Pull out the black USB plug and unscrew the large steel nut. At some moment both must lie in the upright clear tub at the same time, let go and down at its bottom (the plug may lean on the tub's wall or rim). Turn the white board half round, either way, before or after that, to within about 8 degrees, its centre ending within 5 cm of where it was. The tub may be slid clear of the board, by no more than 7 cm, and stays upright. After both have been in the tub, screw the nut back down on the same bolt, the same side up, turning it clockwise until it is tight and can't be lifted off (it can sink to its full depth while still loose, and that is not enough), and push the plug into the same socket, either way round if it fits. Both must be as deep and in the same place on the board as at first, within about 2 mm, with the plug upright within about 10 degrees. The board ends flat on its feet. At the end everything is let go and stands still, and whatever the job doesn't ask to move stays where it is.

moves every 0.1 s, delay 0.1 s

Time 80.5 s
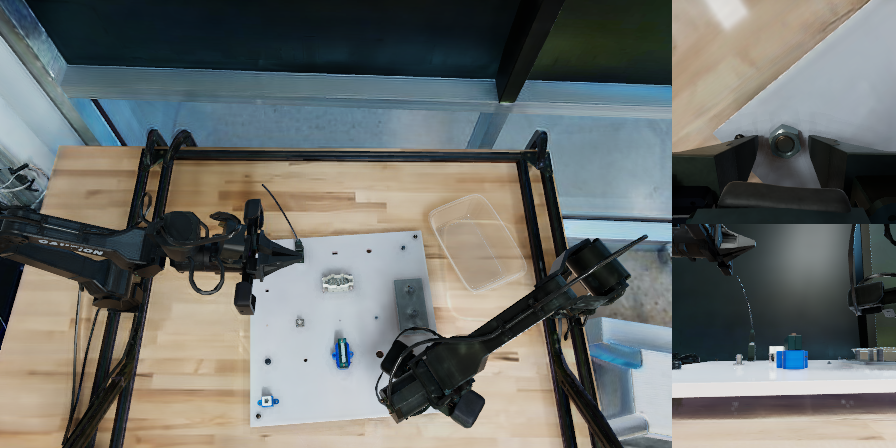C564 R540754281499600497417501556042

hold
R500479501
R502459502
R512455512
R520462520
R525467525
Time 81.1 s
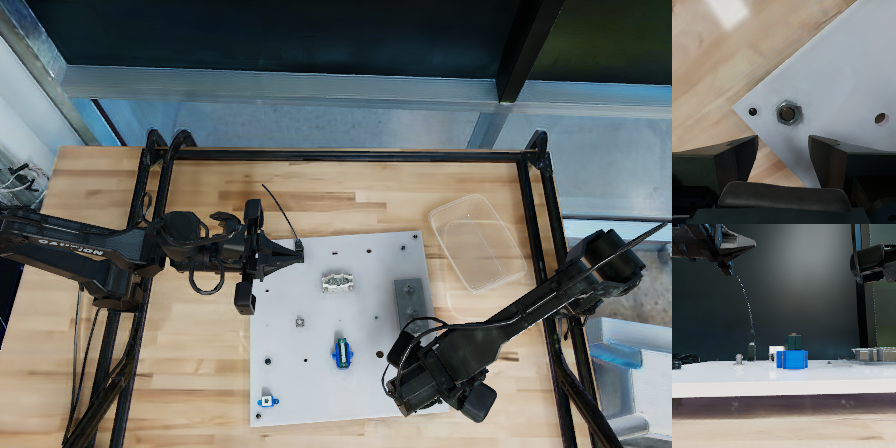C564 R544738285498600497417500556042

R528467527
R518481517
R506494506
hold
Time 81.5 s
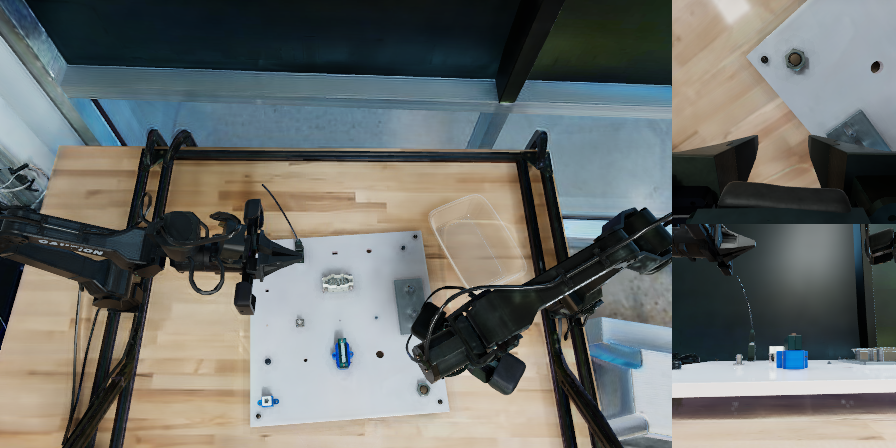C564 R551730292498600497417501556042

hold
hold
hold
hold
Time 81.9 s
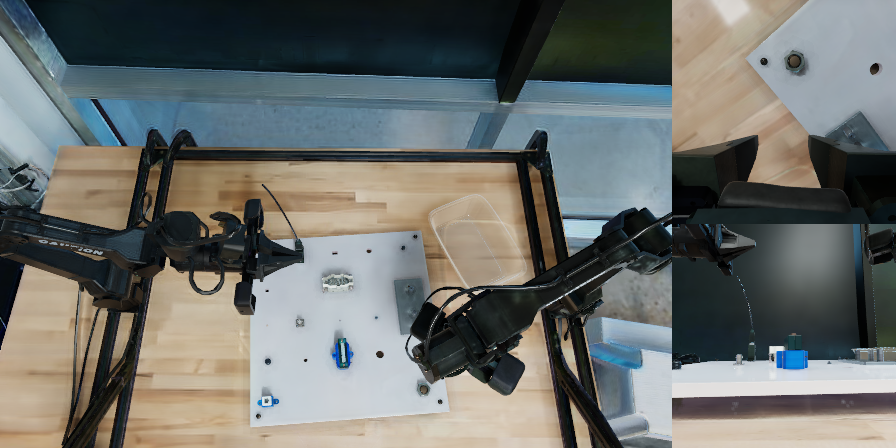C564 R551730292498600497417501556042

hold
hold
hold
hold
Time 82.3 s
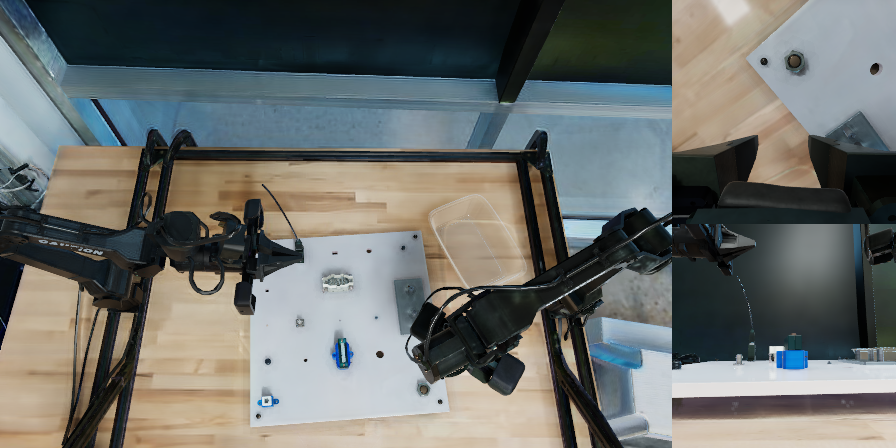C564 R551730292499600497417501556042

hold
hold
hold
hold
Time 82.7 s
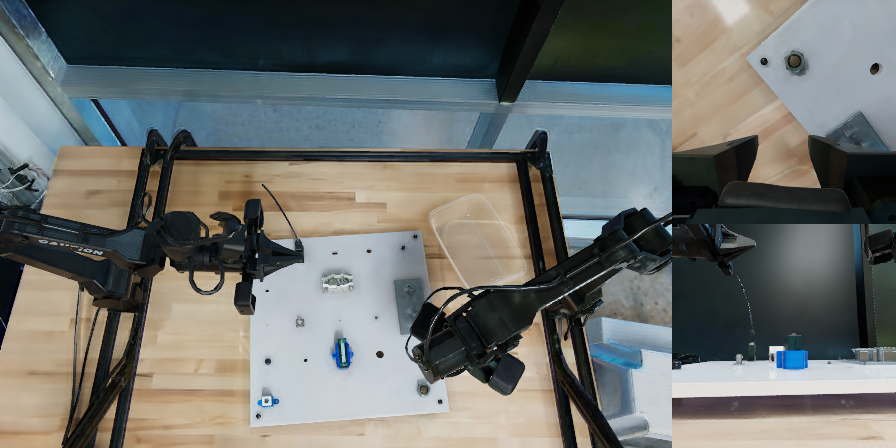C564 R551730292499600497417501556042

done
